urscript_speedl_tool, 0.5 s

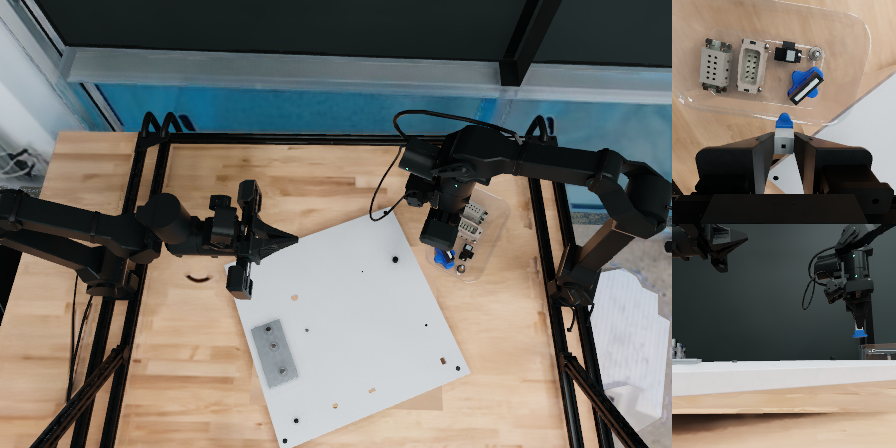R 207 895 422, 1 100 0, -37 0 -93, 16. Camera 1014, -1 91 42, 100 1 0

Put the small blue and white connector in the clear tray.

speedl(in_tool([0.066, -0.018, 0.071, 0.00, -0.02, 0.33]), a=5)
rq_move(254)
